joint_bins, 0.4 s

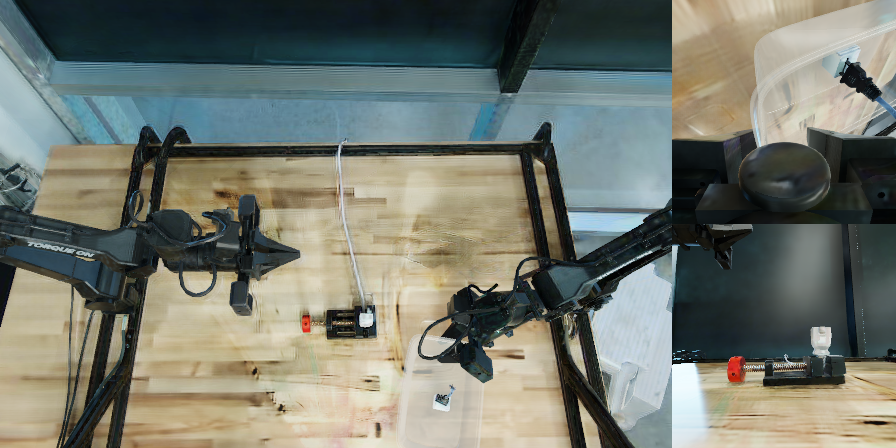R joints 21 68 17 7 -2 41, 270 111 58, 65 28 -71, 15 86 48, 40. Camera 469 297 1031, 1 -42 -91, -100 0 -1

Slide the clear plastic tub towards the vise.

132 139 126 141 131 131 101
